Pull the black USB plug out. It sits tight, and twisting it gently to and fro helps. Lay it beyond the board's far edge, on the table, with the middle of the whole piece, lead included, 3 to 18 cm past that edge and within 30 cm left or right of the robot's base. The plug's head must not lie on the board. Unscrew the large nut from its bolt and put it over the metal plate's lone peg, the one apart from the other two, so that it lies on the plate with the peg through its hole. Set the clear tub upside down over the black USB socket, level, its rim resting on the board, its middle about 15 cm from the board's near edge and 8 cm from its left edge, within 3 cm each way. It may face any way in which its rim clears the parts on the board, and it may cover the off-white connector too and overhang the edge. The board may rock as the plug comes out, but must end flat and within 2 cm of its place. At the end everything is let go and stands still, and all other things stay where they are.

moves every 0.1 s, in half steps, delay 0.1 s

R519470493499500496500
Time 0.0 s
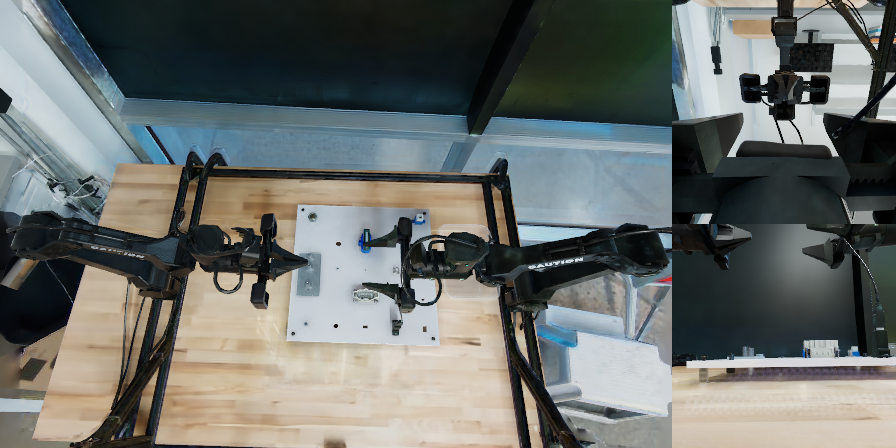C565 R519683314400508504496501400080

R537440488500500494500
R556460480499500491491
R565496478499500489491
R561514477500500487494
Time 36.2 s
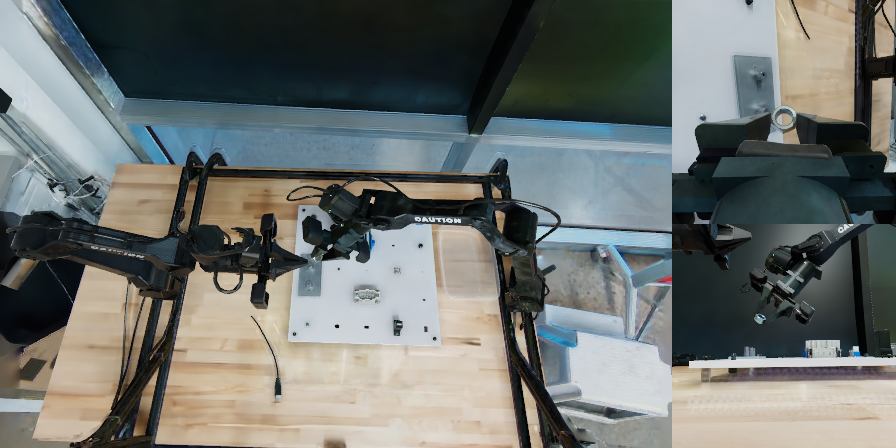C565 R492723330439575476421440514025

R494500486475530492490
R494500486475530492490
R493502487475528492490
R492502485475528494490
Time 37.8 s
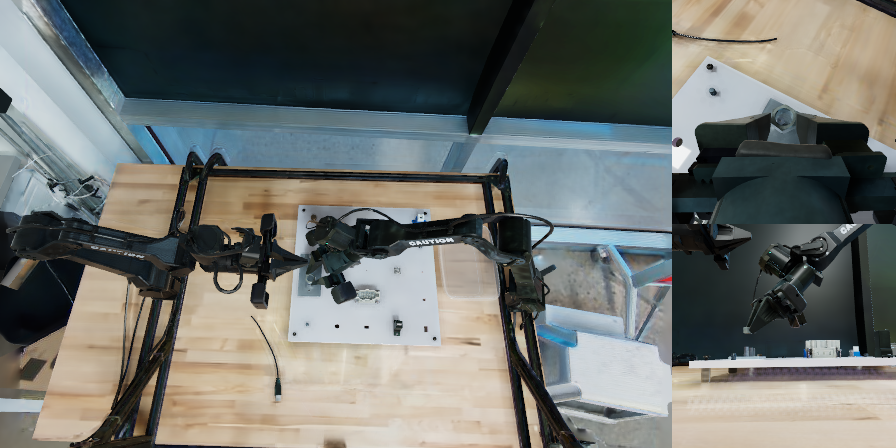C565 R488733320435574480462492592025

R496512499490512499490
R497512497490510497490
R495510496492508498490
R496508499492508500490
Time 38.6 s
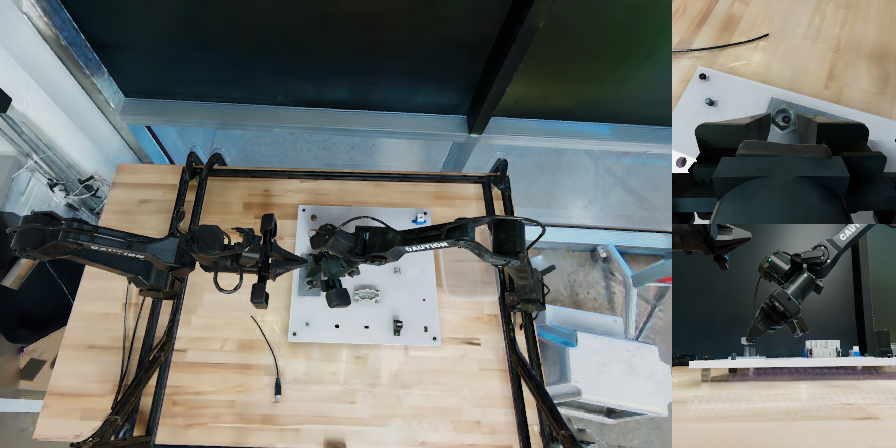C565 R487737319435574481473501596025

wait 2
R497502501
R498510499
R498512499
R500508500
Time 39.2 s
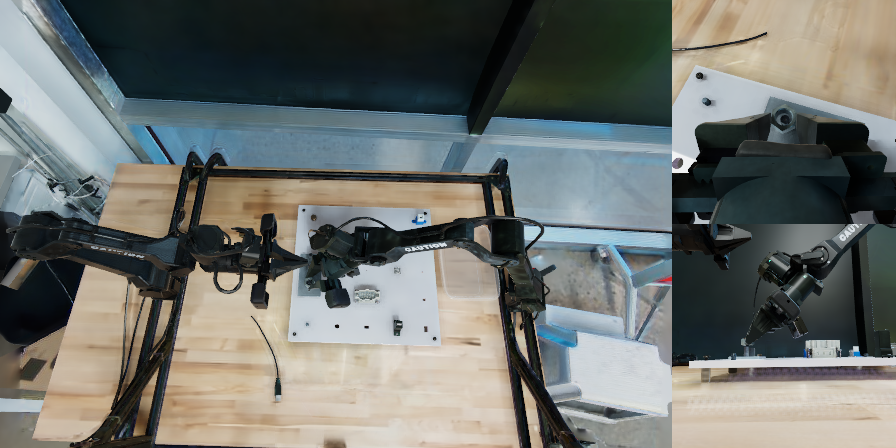C565 R487738319435573481473501596025

R500508500
R500512500
R502514501
R500510500
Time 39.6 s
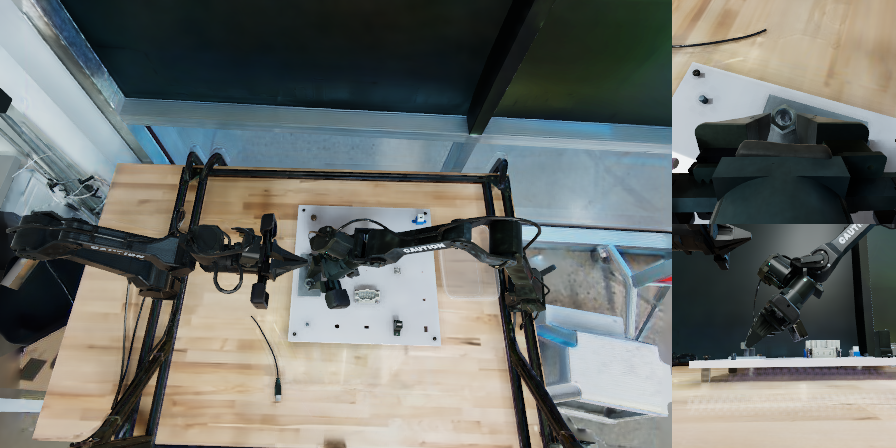C565 R487740319435573481473501596025

R500508500
R500508500
R500510500
R499508502
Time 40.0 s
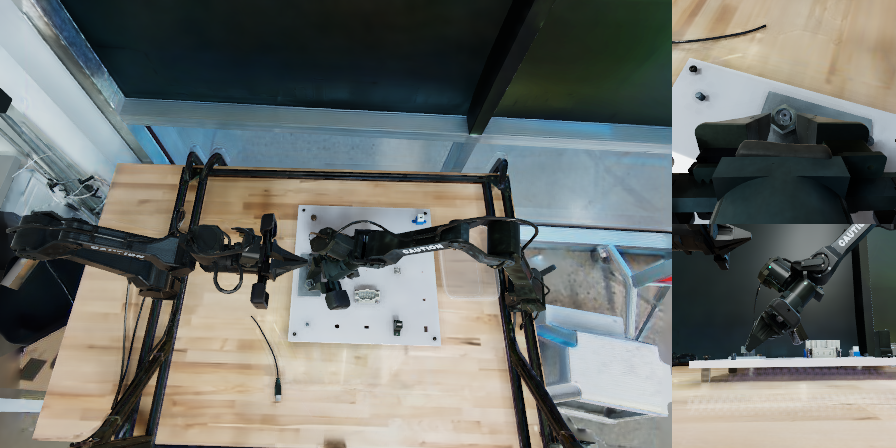C565 R487742319435573481473501596025

R500508500
R500510500
R500512500
R500508500
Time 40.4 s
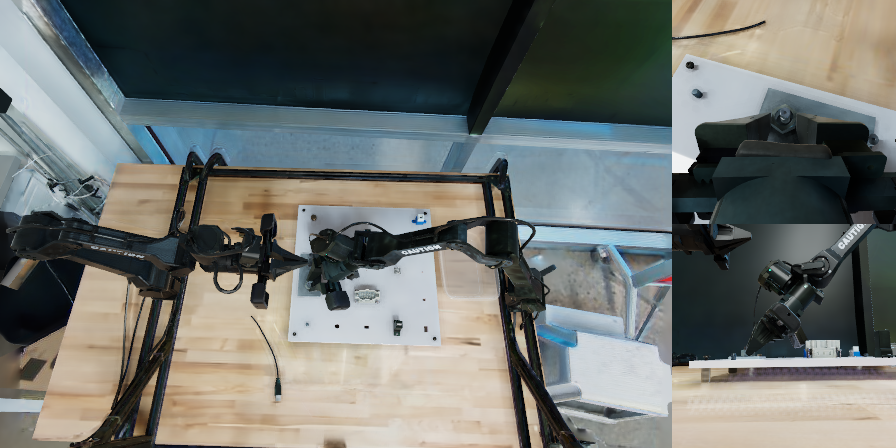C565 R487743319434573481473500596025

R501506498
R503506499
R500500500
R500500500
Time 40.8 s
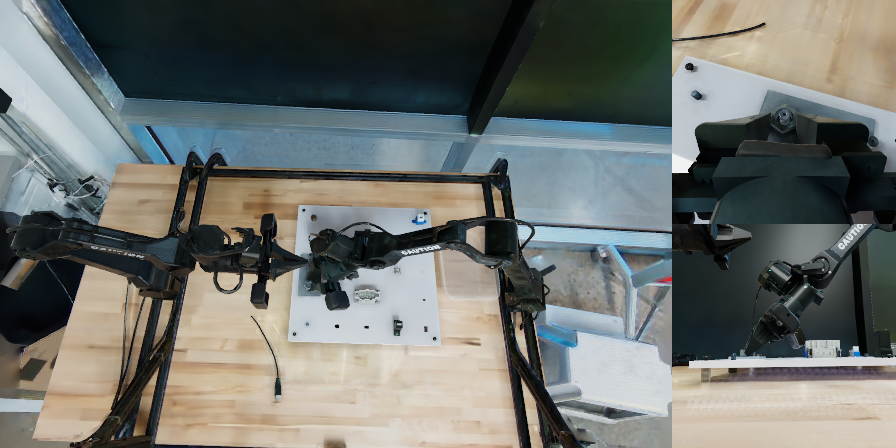C565 R486743319434573481473500596025

hold
hold
hold
R499500502499500502514
R500500500499500502512
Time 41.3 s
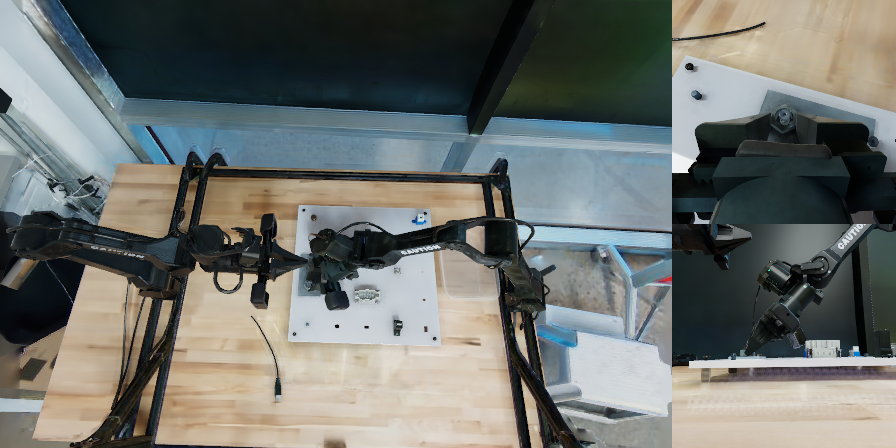C565 R486743319434573481473501596030

R500502500500500500510
hold
hold
hold
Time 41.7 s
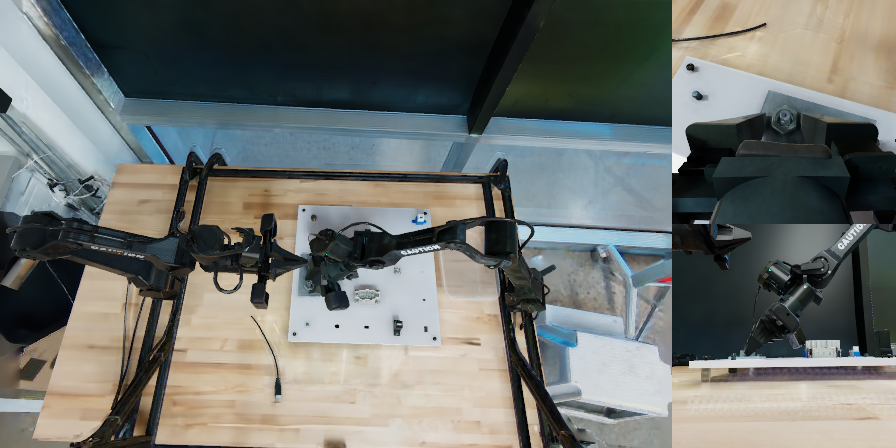C565 R486743319434573481473501596035

R504498501
R506494502
R522458505505492497500
R536416507510482495500
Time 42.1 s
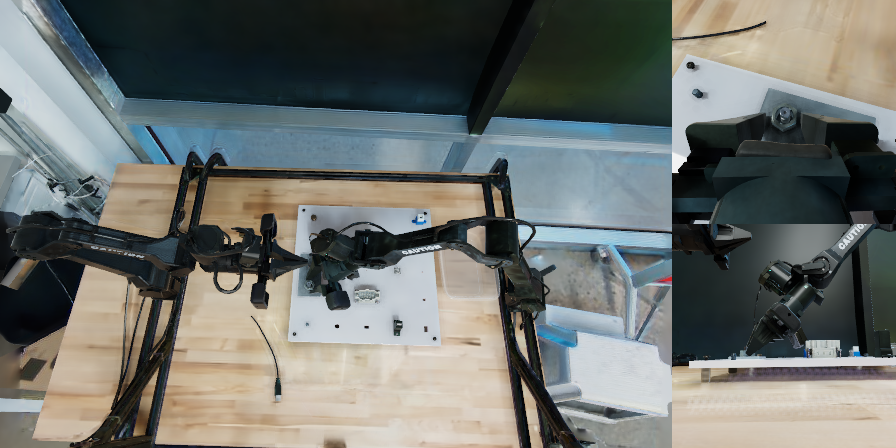C565 R489738320436574480470499595035

R539422502517474493500
R540452493518470491500
R538480486518466491500
R538484486519464491500
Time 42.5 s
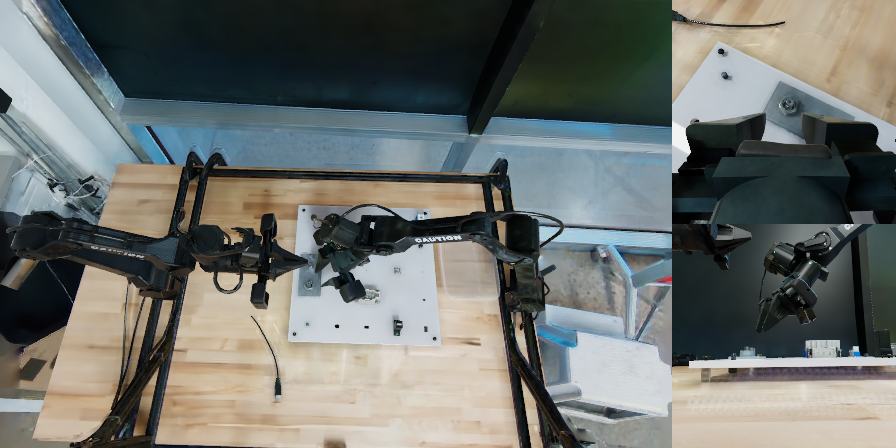C565 R496730319445580476452493588035

R537488488520466489500
R535486490520466489500
R536488486519466491500
R538488486519466491500
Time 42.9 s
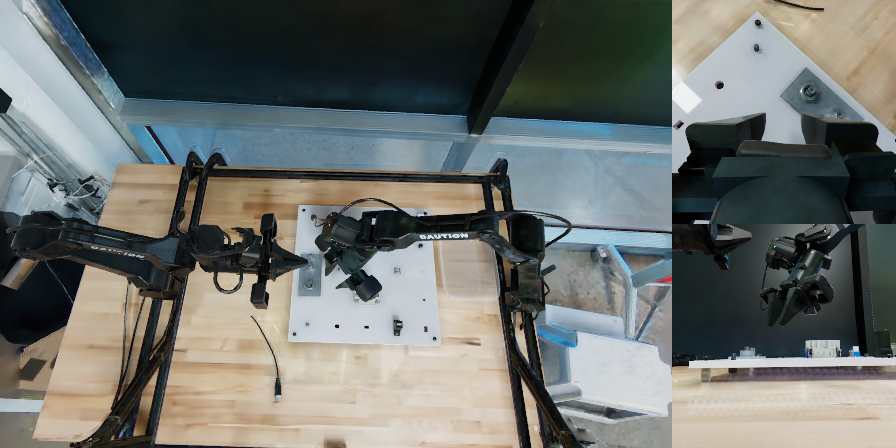C565 R504728317457586474431487572035

R538490486520466489500
R537490488520466489500
R539492489520466489500
R539490489519466491500
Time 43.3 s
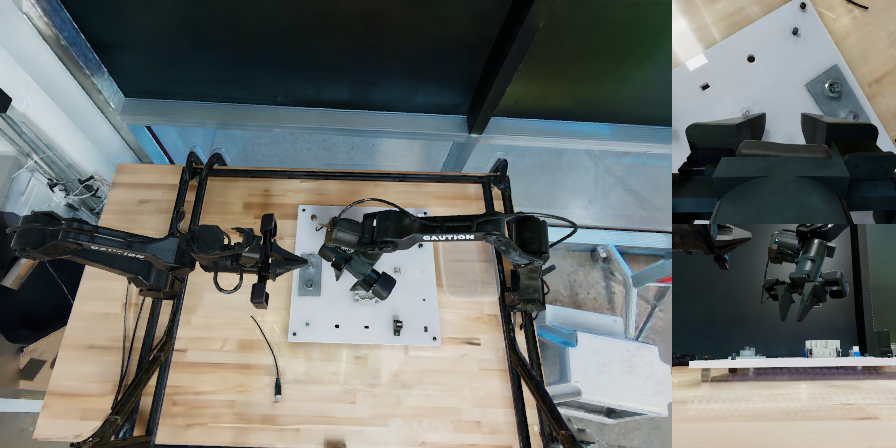C565 R511726314469592477415485551035

R541492490519464491500
R541494490520464489500
R540494491520466489500
R541494490519466491500
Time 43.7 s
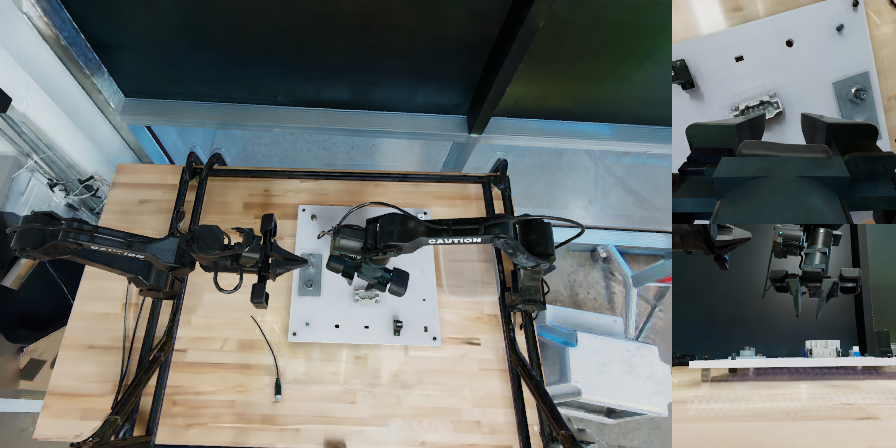C565 R520725313482597483405486526035

R545496491519466491500
R547496491520466489500
R546498493520466489500
R546498493520466489500
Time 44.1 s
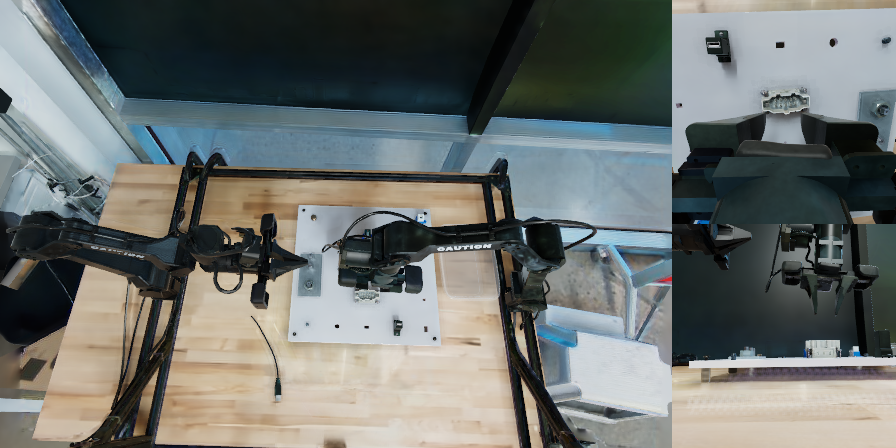C565 R529724311491599492400492501035

R548500494520466489500
R550502494520466489500
R550502494520466489500
R548502494520466489500
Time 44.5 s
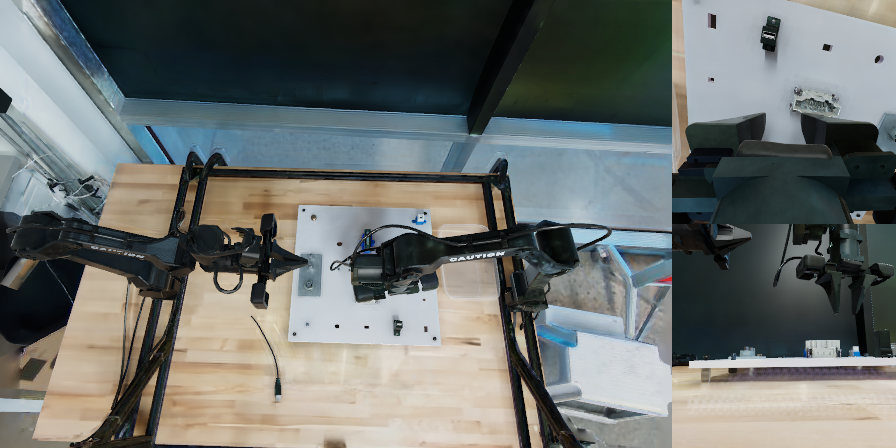C565 R539725310499600505403500476035

R548502494520466489500
R548500494518466489500
R550502494518466489500
R550502494520466489500
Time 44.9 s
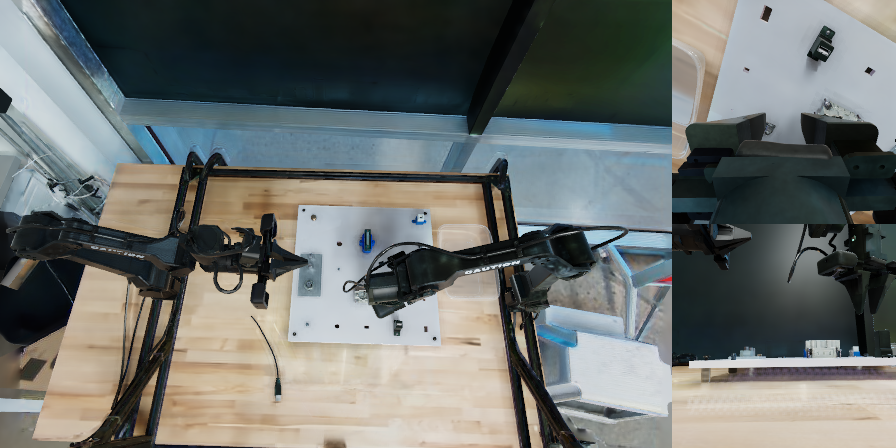C565 R549725309505598518412512455035

R548502494520466489500
R548504494520466489500
R547504496520466489500
R547504496520466489500
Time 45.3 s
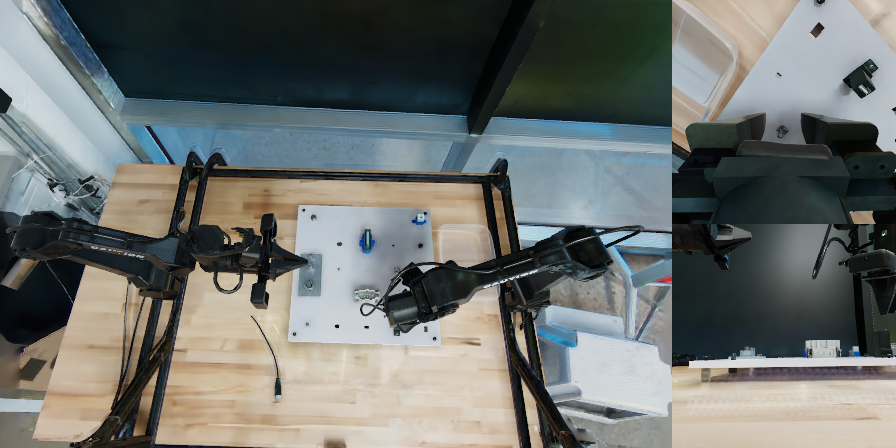C565 R559726308505594532426526437035

R547504498518466489500
R547506498518464489500
R547508498519464491500
R545508497519466491500
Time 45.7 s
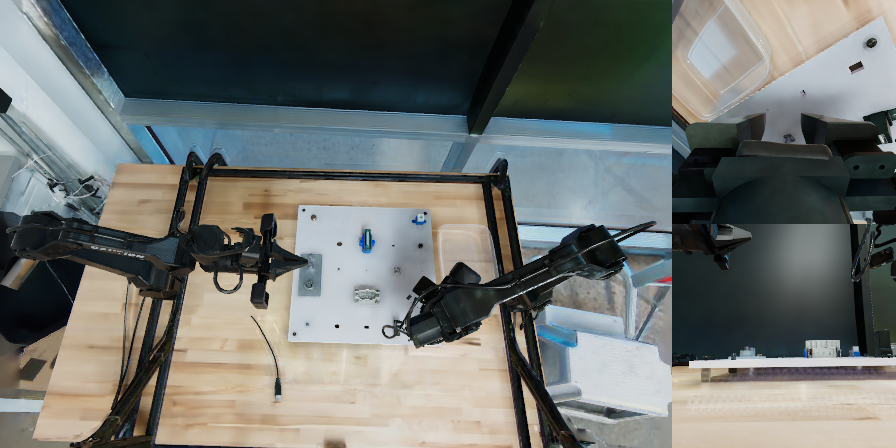C565 R568727308502589545446539425035

R545508497520466489500
R545508497520466489500
R544508499520466489500
R544510499518466489500
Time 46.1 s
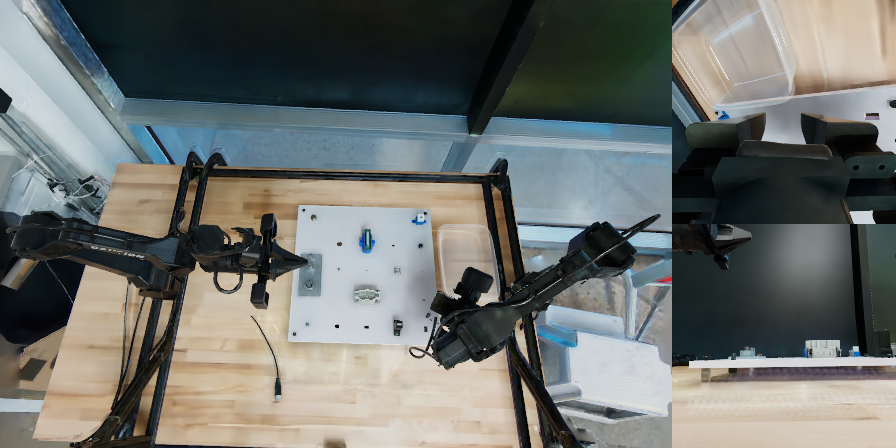C565 R579728308496581558471555422035

R540510498516470490500
R534508498515474492500
R528506498512478495500
R516502501507488498500
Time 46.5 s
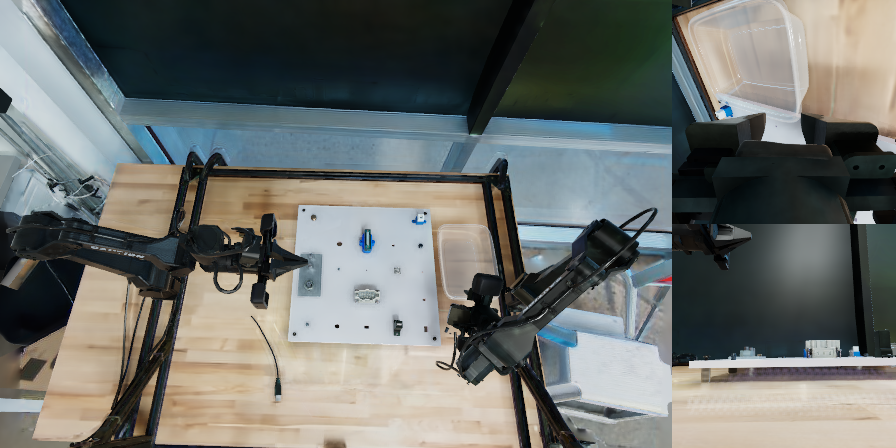C565 R585730308490576565487563424035

R513502500505490497500
R511502499505490497500
R513504498505490497500
R511502499505492497500
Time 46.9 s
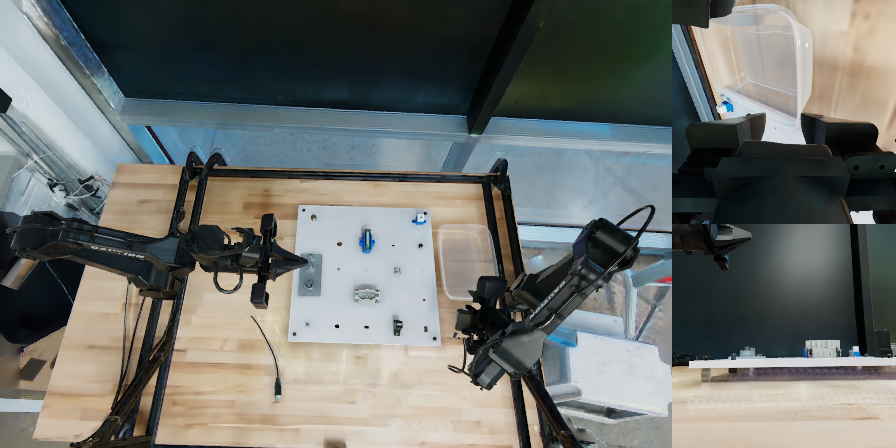C565 R587730308487573567493566425035

R513502500505492497500
R513502500503490497500
R511504499505490497500
R506502500
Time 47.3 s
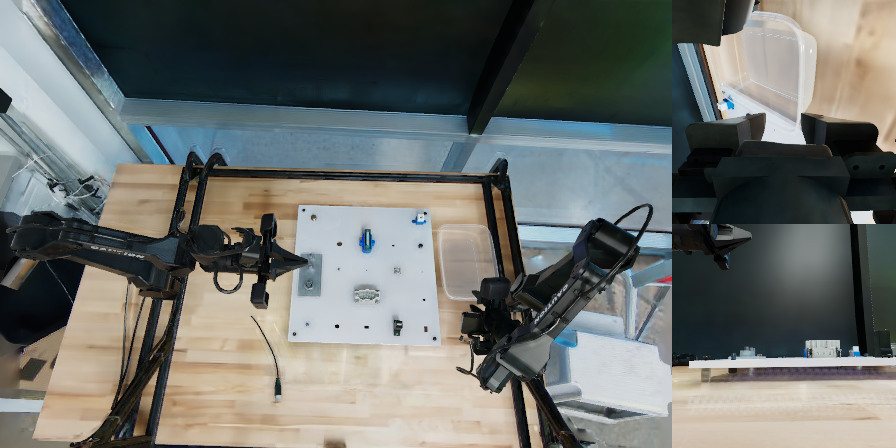C565 R589730308484571568499569428035

hold
hold
hold
hold
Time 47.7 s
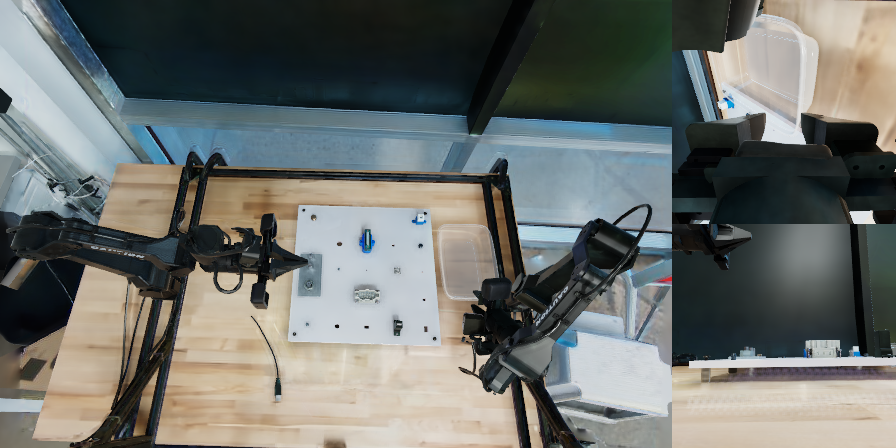C565 R590731308483571569500570428035

R497512501
R496524507
R498520506
R497518503
R498516506499500502500
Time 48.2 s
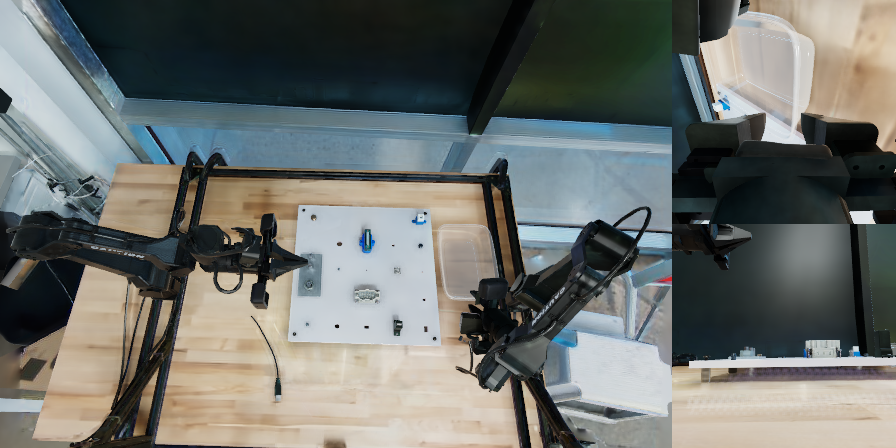C565 R589735309483571568499569428035

R498518508
R497510503
R497508503501500498496
R497510503
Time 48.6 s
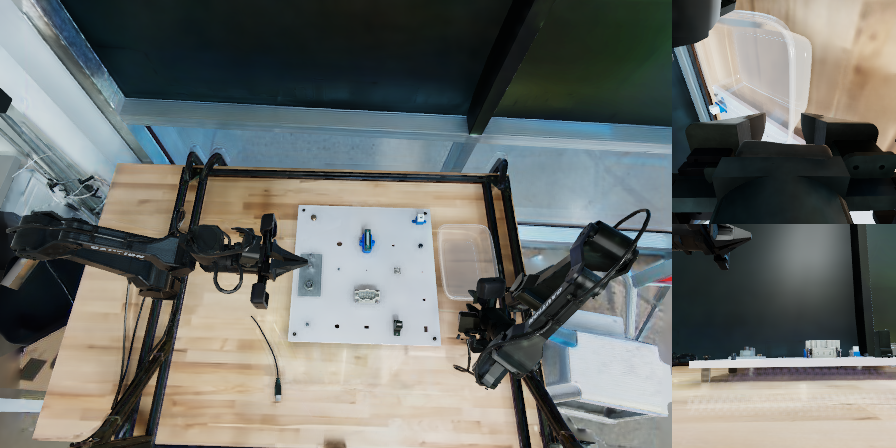C565 R589737310483571568499569428034

R501514504
R499514502
R497512503
R499506504
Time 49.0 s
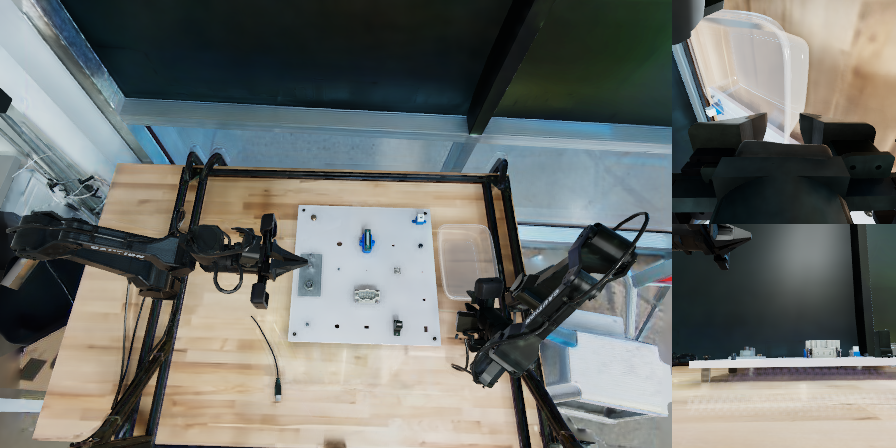C565 R589739311483571568499569428032

R499502502500500500495
R500502500499500502495
hold
hold
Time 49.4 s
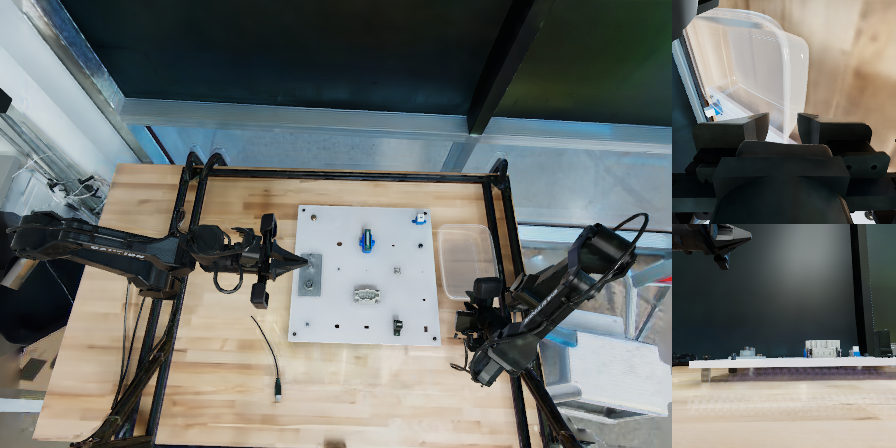C565 R589739311483571568499569428028

hold
hold
R500500500500500500473
R500500500500500500473
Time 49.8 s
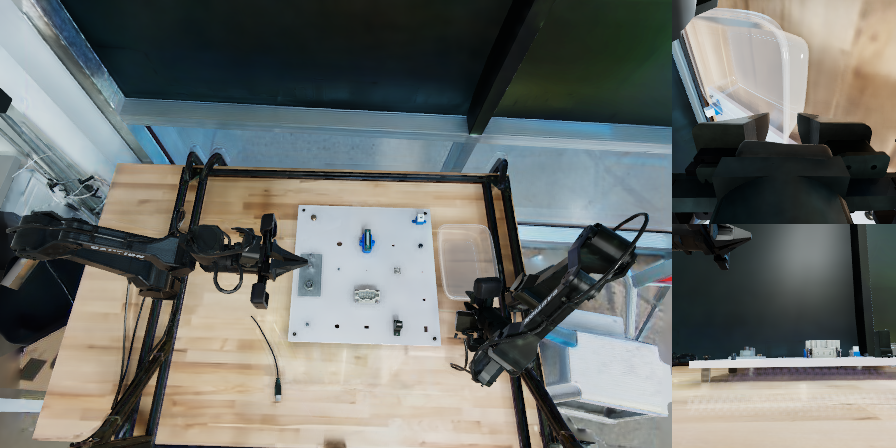C565 R589739311483571568499569428016

R500500500500500500485
R500500500500500500495
R500500500498500499495
R500500500500500500495
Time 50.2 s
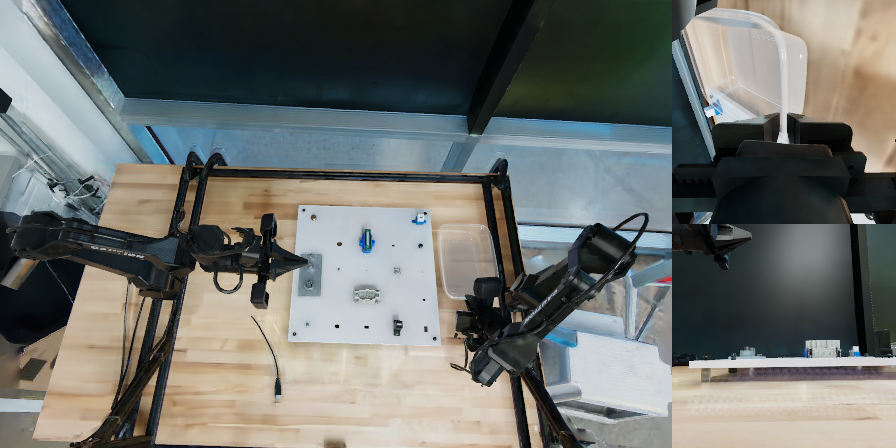C565 R588739311483571568499569427006

hold
hold
hold
hold
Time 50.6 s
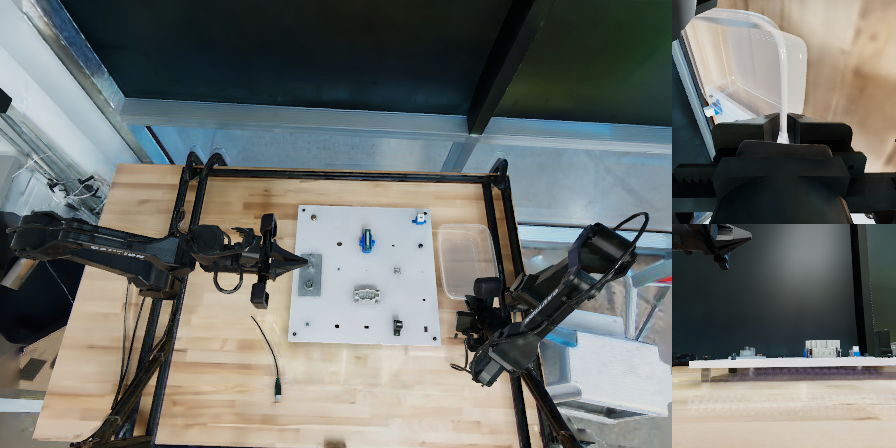C565 R588739311483571568499569427006

R490462499497502503495
R481426500494504505495
R460406500487506515495
R447406502482510524495
R441414501479512529495
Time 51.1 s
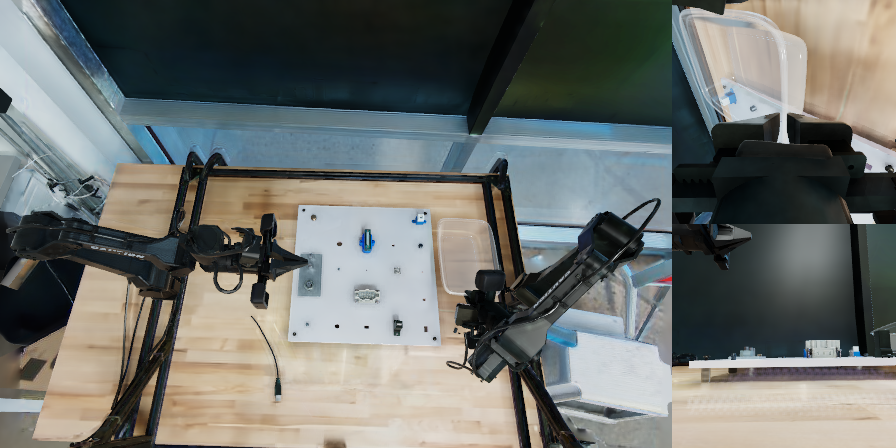C565 R580722311478576561487560421006

R448420501479514529495
R457432497476512530495
R464442495476514530495
R468448494476514530495
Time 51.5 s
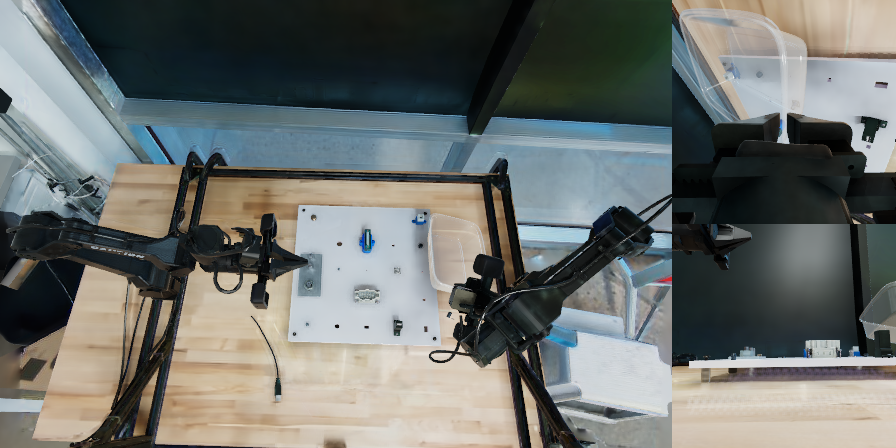C565 R572710310469579553471545416006

R470450495476514530495
R472452496476514530495
R471452493476512530495
R470450495476514530495
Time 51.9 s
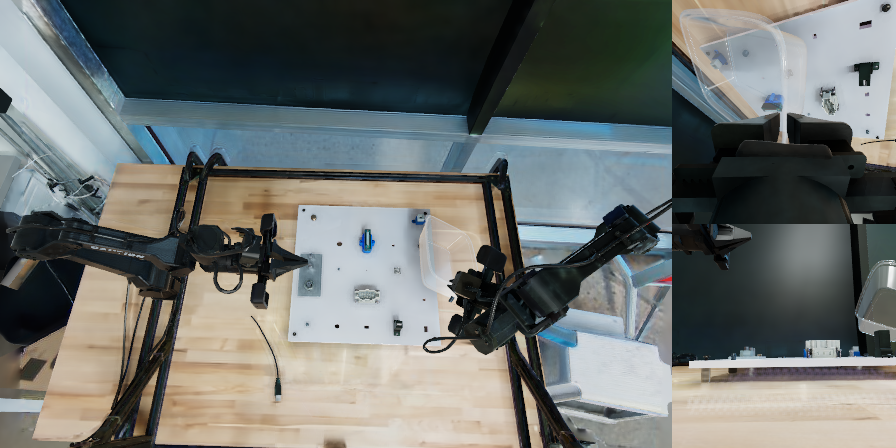C565 R566700309457579543455523413006

R470448495476514530495
R470450495476514530495
R470452495476514530495
R472456496476514530495
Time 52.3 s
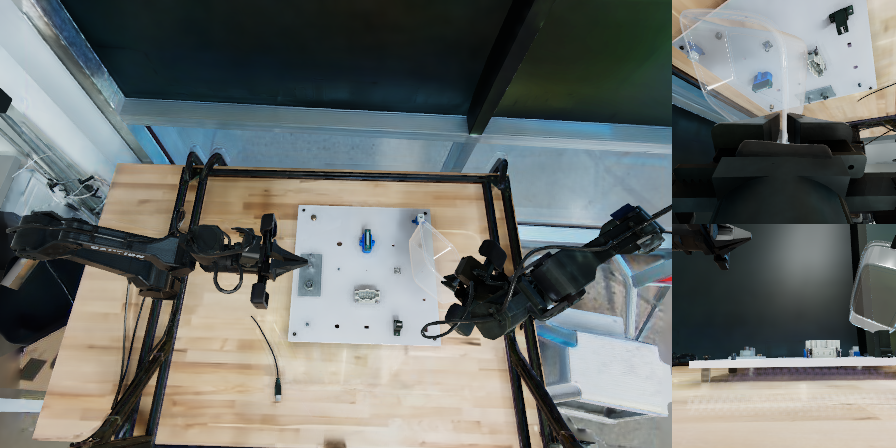C565 R559691307444575535445498417006

R472458496476514530495
R472462496475514532495
R474466496476514530495
R474472496476514530495
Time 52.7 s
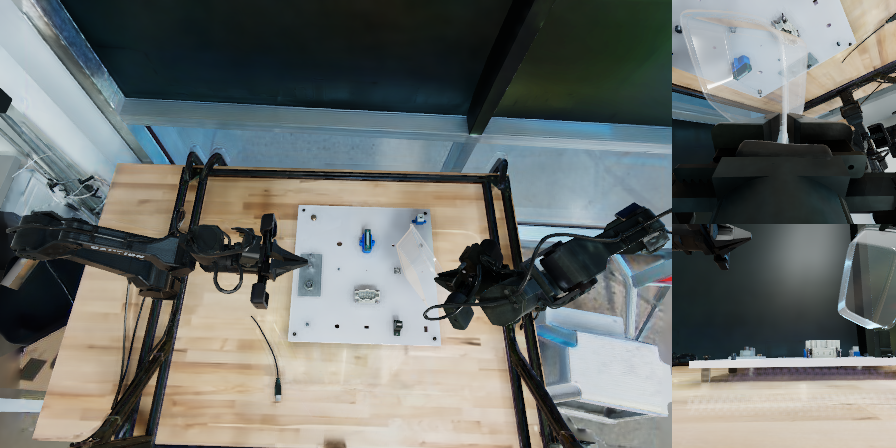C565 R553683306431566529440469426006

R474476496476514530495
R476480497476514530495
R475482499476514530495
R477488499478514531495
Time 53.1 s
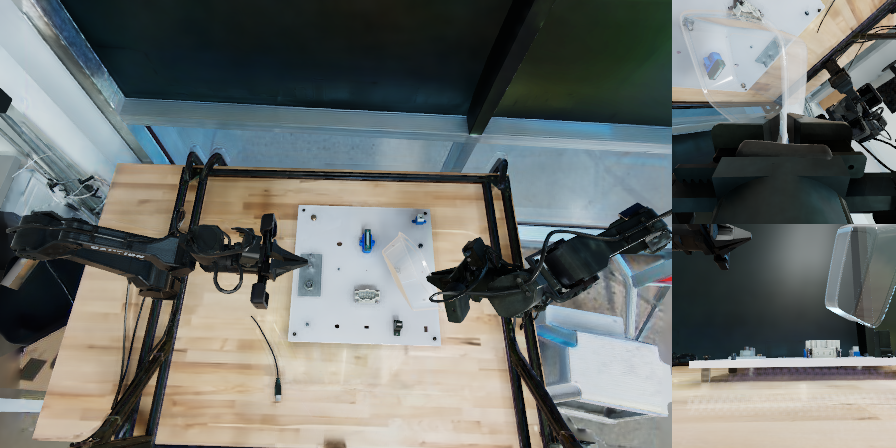C565 R548679305422557526442448438006

R476490497478512531495
R478494497476512530495
R477494499476514530495
R479496500476514530495
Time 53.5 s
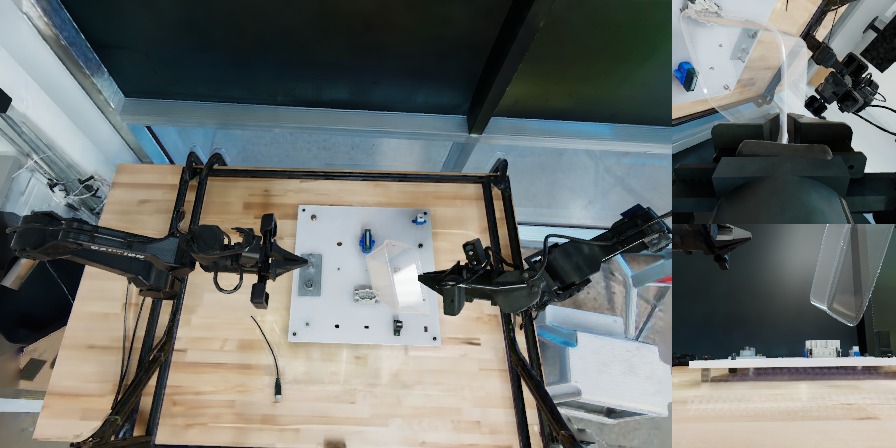C565 R543678305414543526450428453006

R482502499476514530495
R485510500475514532495
R485514500476514530495
R489522501476514530495
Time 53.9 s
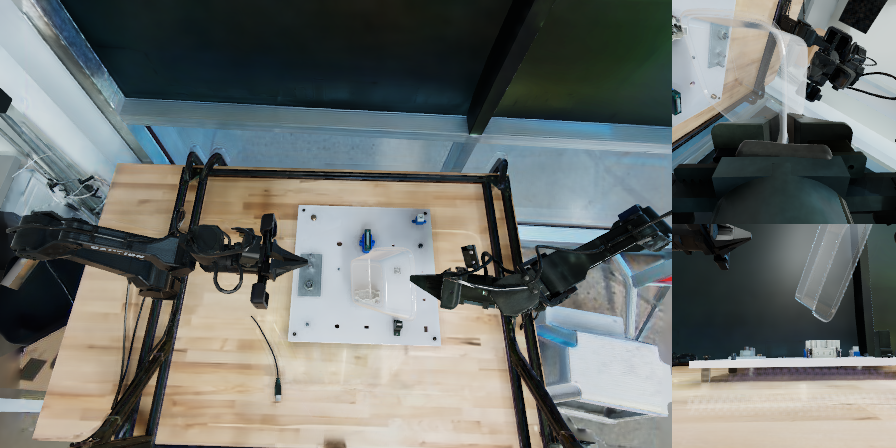C565 R540680305408527529465410473006

R489526501474514530495
R492530500477512528495
R494526500482512524495
R497526501486510519495
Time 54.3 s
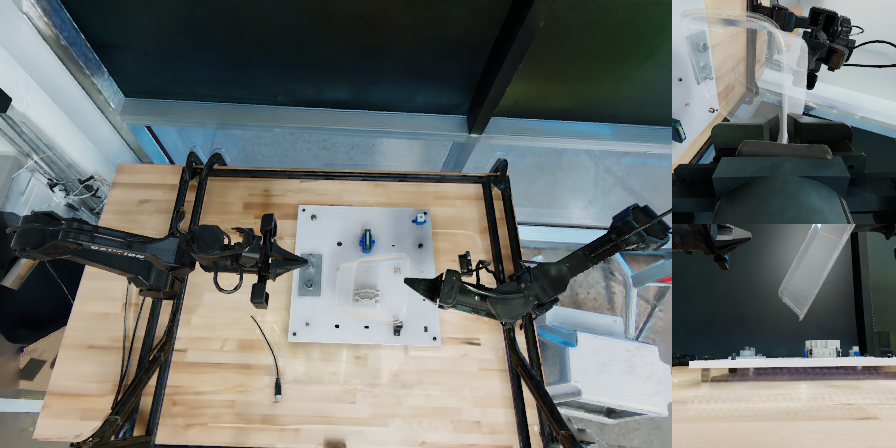C565 R538684305407515534480403488006

R500514500493506510495
R498512499493504508495
R497510501493504508495
R497514501491504510495
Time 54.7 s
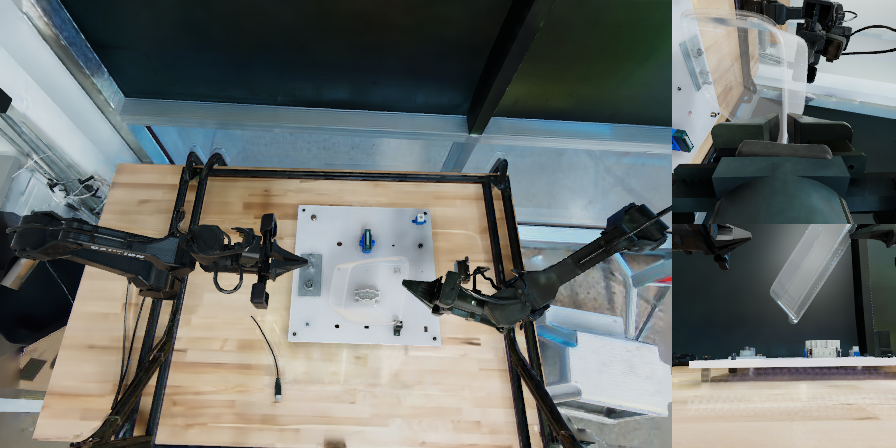C565 R538687305408510537486401493006

R498512499491504510495
R498512499493504510495
R498514499493504508495
R499510502496504505495
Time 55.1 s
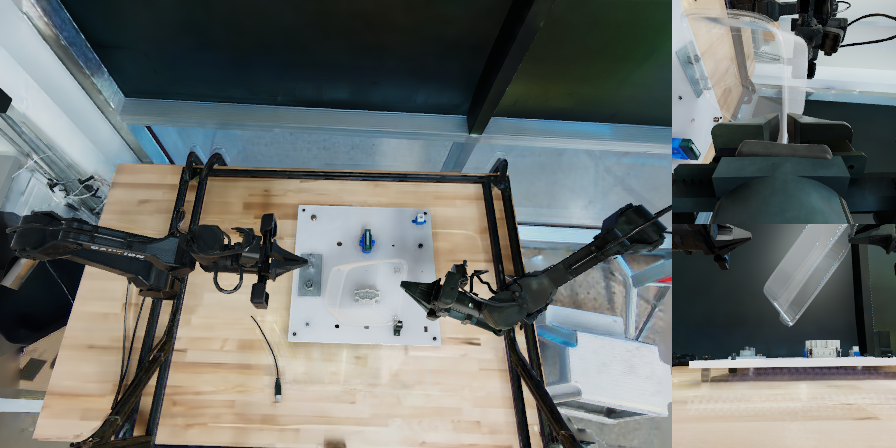C565 R537689305408506539493400499006

hold
hold
hold
hold
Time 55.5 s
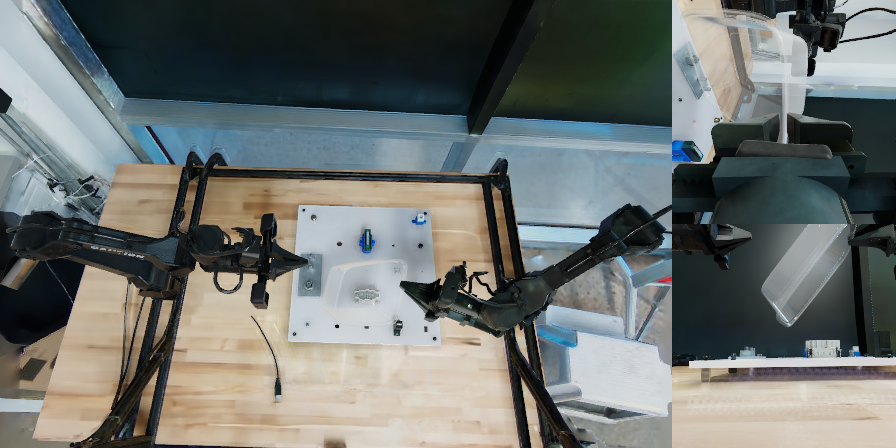C565 R537690305408506540494400500006

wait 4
R507528498499498504495
R512550495498498508495
R511542497498498506495
R507530498498498506495
R507532498
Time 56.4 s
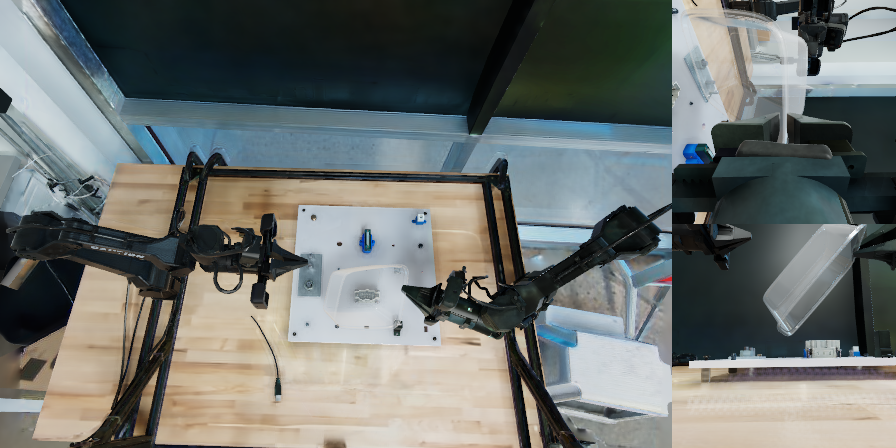C565 R539698305408503539497400501006

R507534498499498504495
R505524497
R503520499
R500518500
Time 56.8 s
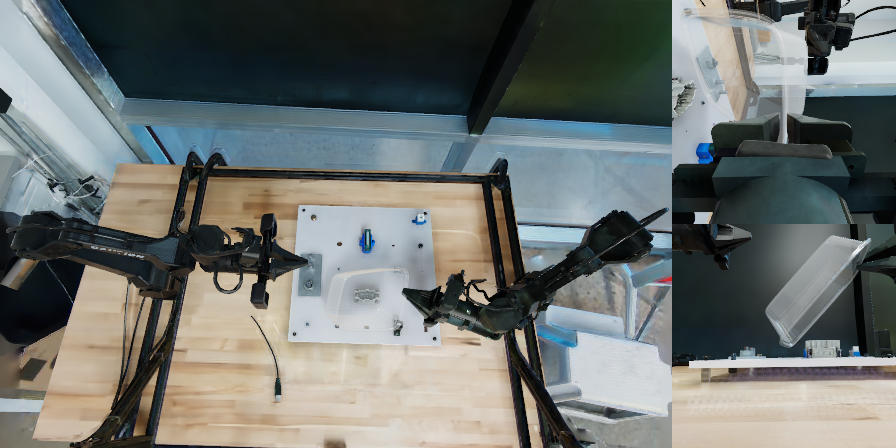C565 R541703305407501538500400502006

R501516498
R500512500
R500512500
R500512500
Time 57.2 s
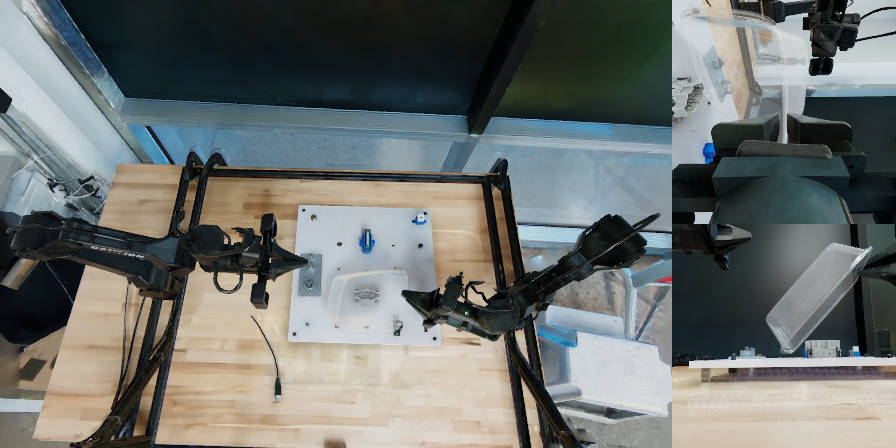C565 R541706305407501538500400502006

R501512498
R500508500
hold
hold
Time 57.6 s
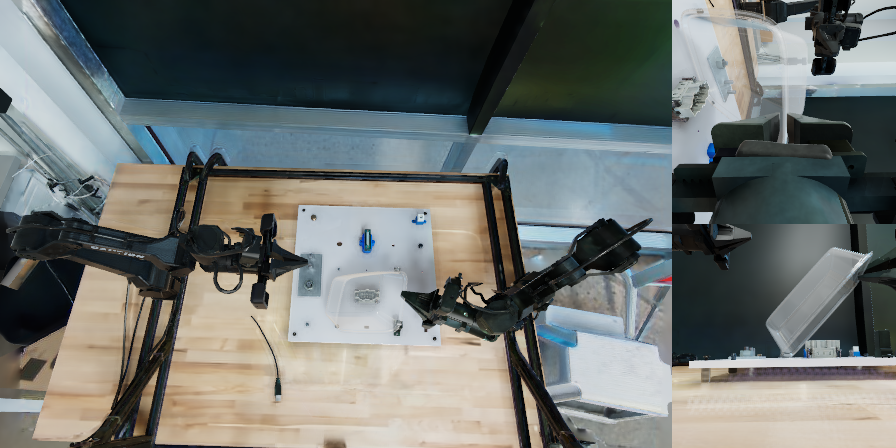C565 R541707305407501538500400502006

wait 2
R507500498501502496517
R513502500503504490517
R518508497499502489530
R520512498497502491518
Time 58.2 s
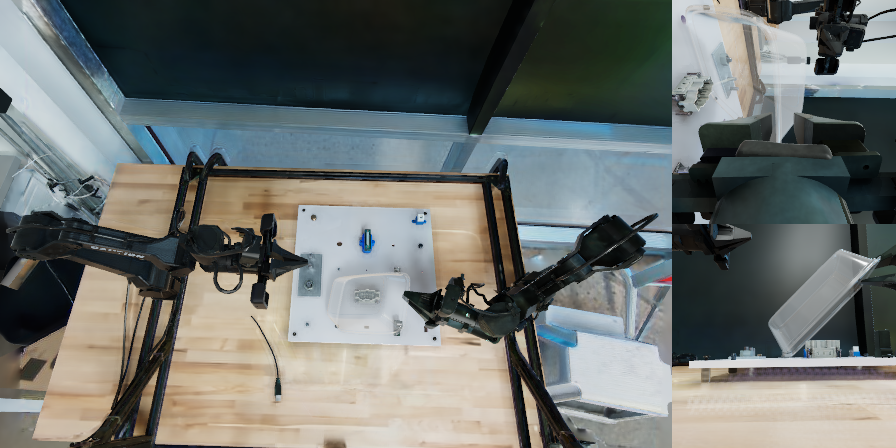C565 R543708304408505539494400500028

R520516498495500488527
R517516499493500487518
R513518500494500486526
R513518498493500487517
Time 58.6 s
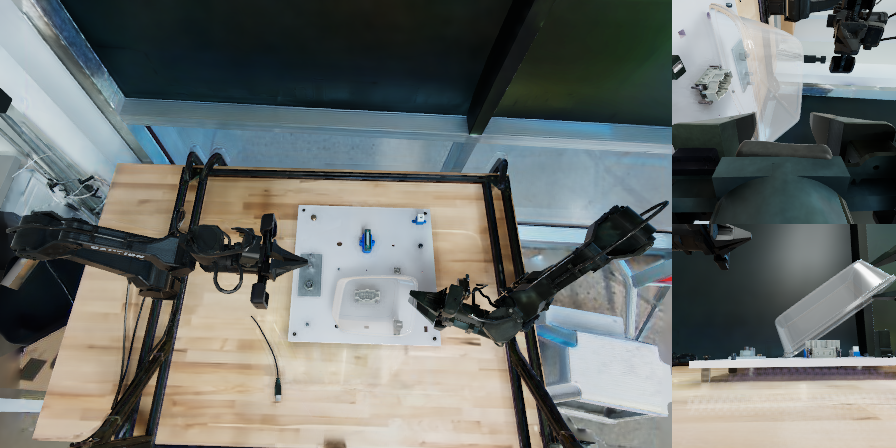C565 R546711304409514538486401505060

R513522500493502487520
R511528497493500487512
R511534499493500487507
R511540499495500488500
